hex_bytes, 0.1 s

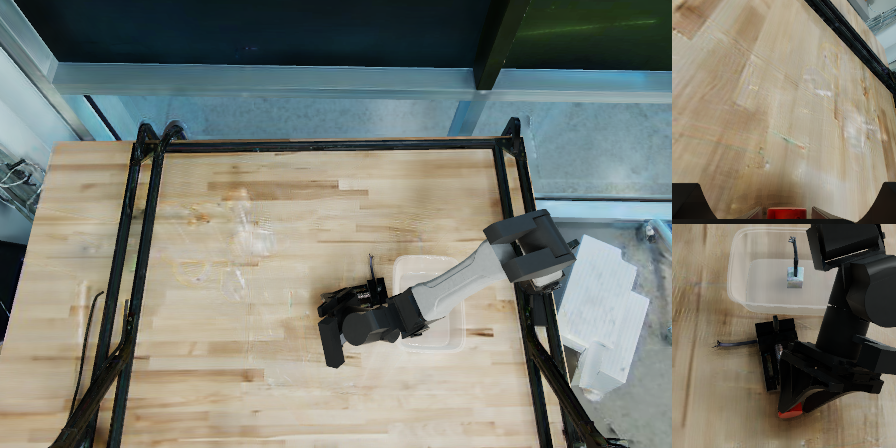R -17 1044 264, -79 56 27, -18 -62 76, 43. Camera 1076, 0 92 40, 100 0 0

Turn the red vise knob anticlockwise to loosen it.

7FD7FE7FD8008008006F4
